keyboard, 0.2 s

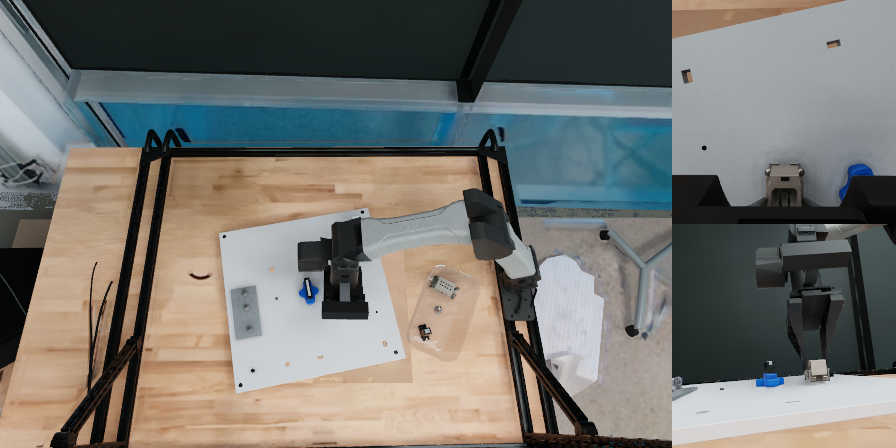R 40 1009 280, 1 94 -34, -100 1 1, 30. Camera 1072, 2 92 40, 100 -2 0

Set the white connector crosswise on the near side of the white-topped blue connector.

> d1 f1 x29
